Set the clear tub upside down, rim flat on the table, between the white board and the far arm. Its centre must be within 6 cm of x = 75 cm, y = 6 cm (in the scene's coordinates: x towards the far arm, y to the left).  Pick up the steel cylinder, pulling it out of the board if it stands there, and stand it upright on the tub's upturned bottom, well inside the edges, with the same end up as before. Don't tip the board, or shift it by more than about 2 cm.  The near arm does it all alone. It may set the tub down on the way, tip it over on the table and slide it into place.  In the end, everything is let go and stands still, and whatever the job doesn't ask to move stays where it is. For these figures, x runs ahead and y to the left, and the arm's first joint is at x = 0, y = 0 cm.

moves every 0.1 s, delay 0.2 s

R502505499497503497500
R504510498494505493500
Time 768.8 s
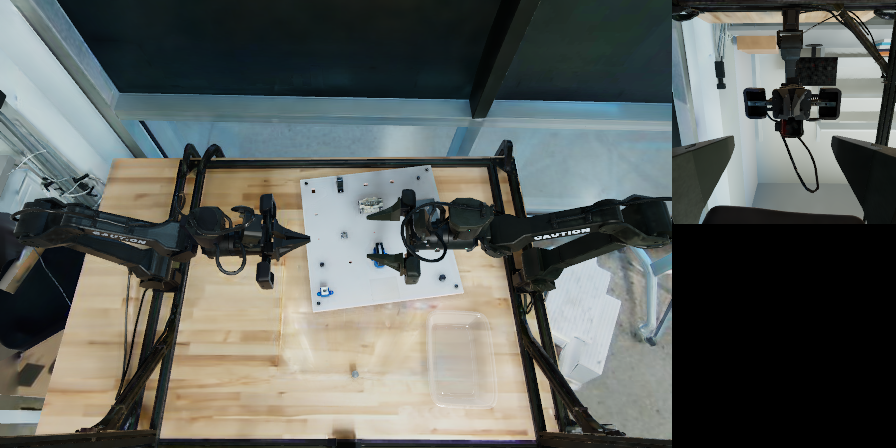C565 R515684333400509502498499400080

R506516498491508490495
R507519498489510488495
R507520496488510487493
R508519497488510487495
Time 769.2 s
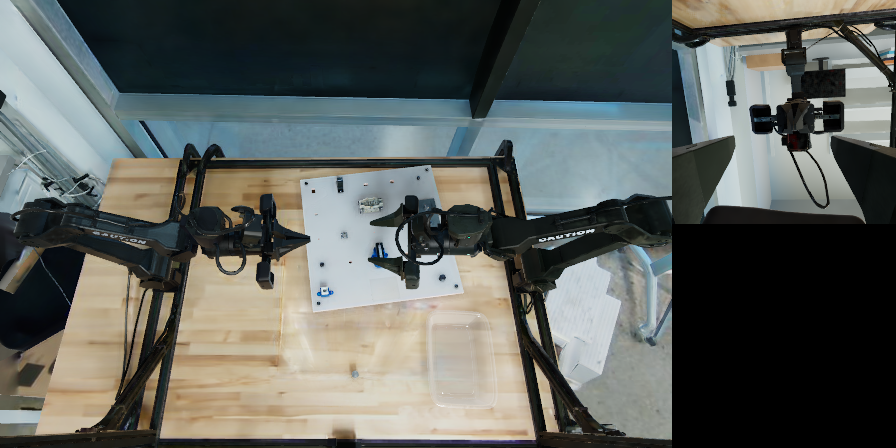C565 R517689332402519508490491401078

R508520496488510487494
R508520495488511487500
R508520495488511487494
R509520495488510487500
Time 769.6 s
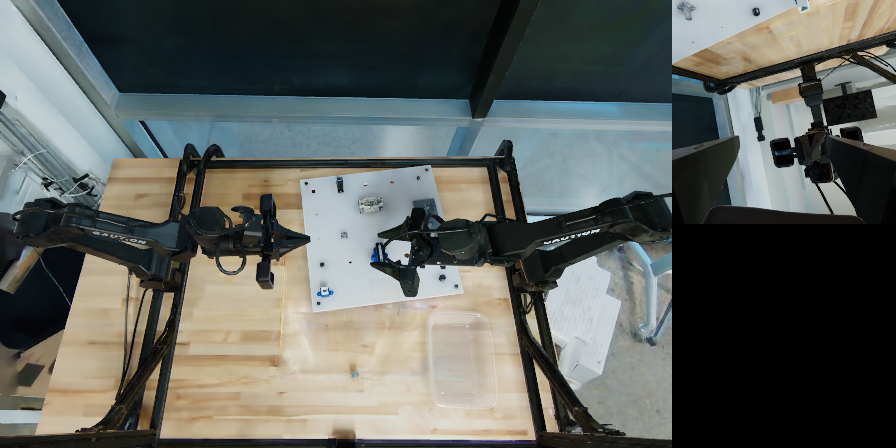C565 R520696330409539517473479406070

R509518495489510487494
R509518493489510487500
R509517492488511487494
R510518493488511487500
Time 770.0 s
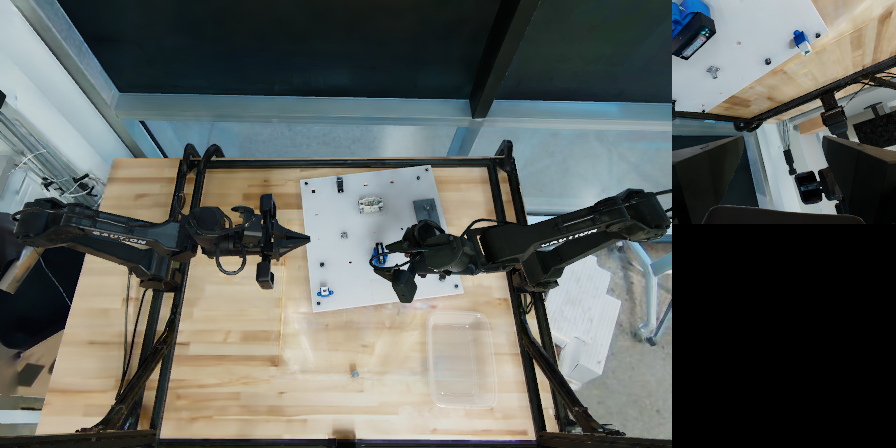C565 R523704328421557522455471415064

R510516492489511487494
R510516492489510487500
R510515490488510487494
R510515490488510487500
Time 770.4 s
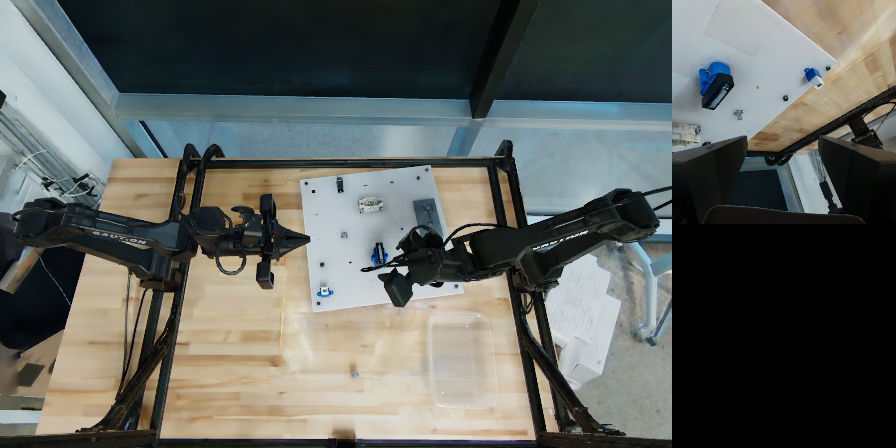C565 R527711325437574523438469428058

R510513489489510487494
R510512489489511487500
R511512488489511486494
R511512488488510486500
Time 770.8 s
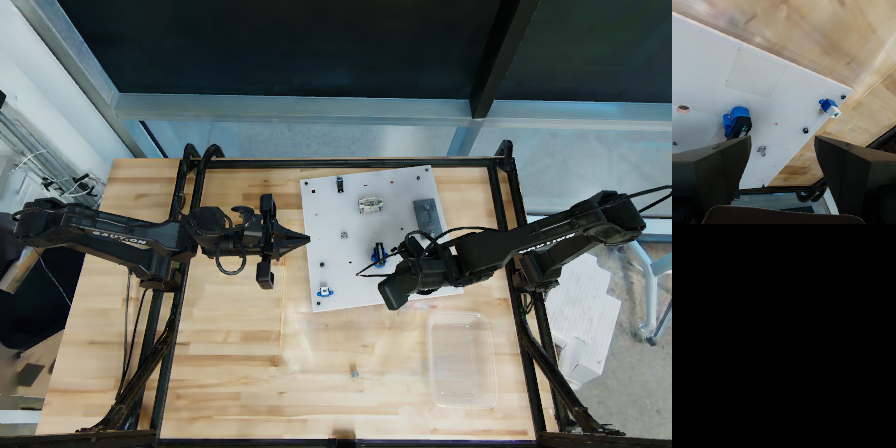C565 R531717321454587518423471443051

R511511487489510487494
R511511487489511487500
R512510487489511487494
R512509486489510486500
